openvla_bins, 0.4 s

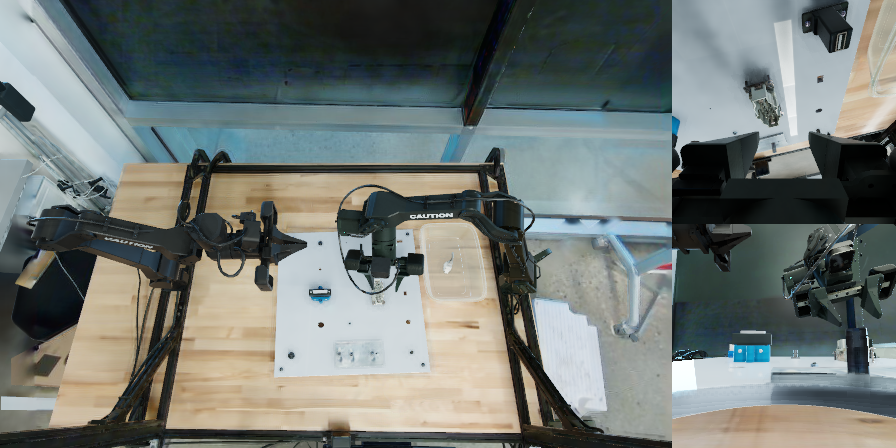R 121 155 951, 7 89 45, 97 5 -24, 54. Camera 1027, -2 -42 -91

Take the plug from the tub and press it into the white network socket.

140 117 127 155 171 157 156
